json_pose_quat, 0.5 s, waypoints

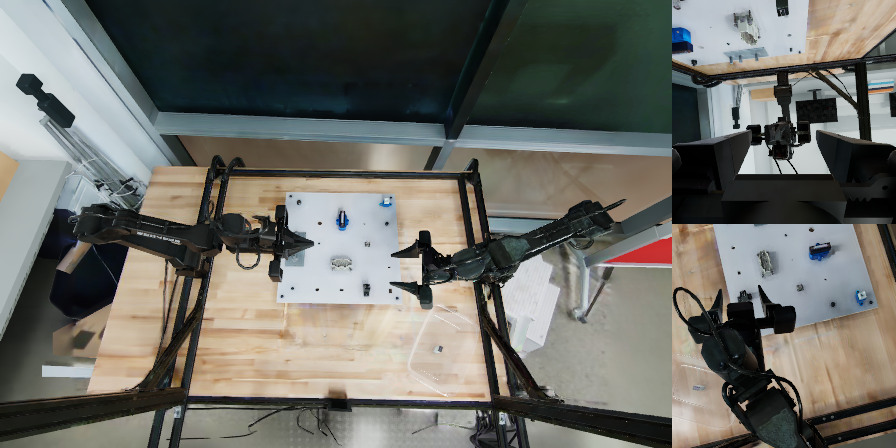R 329 55 235, 94 -7 -33, 10 99 8, 69. Camera 477 290 1023, 0 -41 -91, -100 -2 1
{"arm": {"position": [0.329, 0.055, 0.235], "rotation": [0.577, 0.066, 0.814, 0.005], "gripper": 0.069}}

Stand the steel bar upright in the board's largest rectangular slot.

{"arm": {"position": [0.298, 0.100, 0.207], "rotation": [0.469, 0.124, 0.875, -0.005], "gripper": 0.060}}
